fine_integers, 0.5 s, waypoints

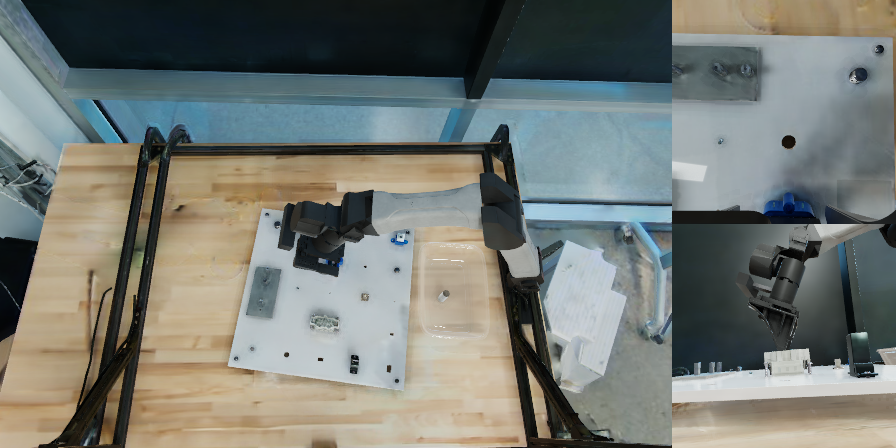R 458 -41 76, 39 -4 -92, -11 -99 -1, 74. Camera 454 310 1070, -2 -40 -92, -100 0 2
45775,-4076,7564,30570,-1735,6302,7400

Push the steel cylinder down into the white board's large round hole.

44097,-3974,6259,30859,-1194,4833,7381
